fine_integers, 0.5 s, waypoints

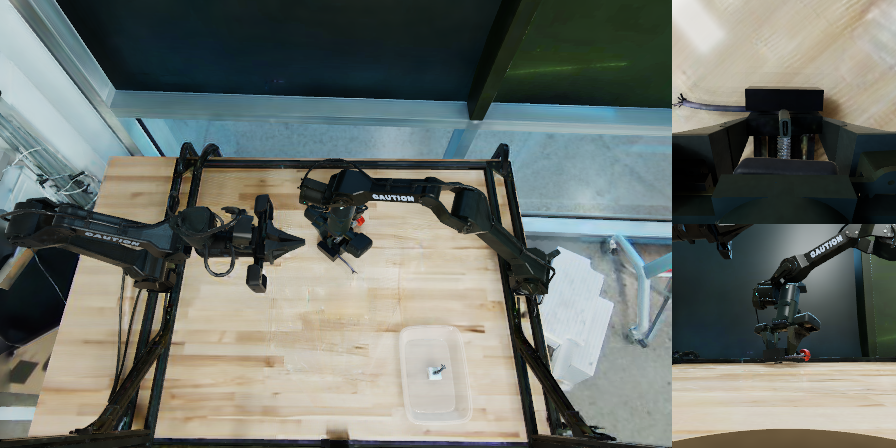R 480 -109 31, 14 22 -96, 74 -67 -4, 59. Camera 474 297 1031, 0 -42 -91, -100 0 0
48024,-10897,3092,-27211,-12084,-3334,5920

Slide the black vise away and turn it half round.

50933,-10682,3164,-29962,-4963,-3937,4408
